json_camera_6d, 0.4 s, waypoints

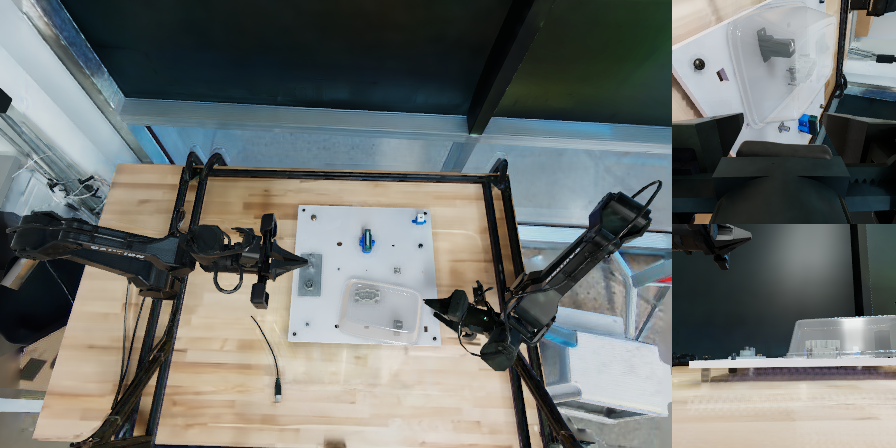R 236 206 924, -81 -12 57, -44 -53 -73, 79. Camera 1018, 1 -42 -91
{"arm": {"position": [0.236, 0.206, 0.924], "rotation": [-0.392, 0.841, -0.373, -0.438, -0.527, -0.729], "gripper": 0.079}}

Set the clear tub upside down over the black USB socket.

{"arm": {"position": [0.243, 0.175, 0.849], "rotation": [-0.392, 0.837, -0.382, -0.433, -0.534, -0.726], "gripper": 0.080}}
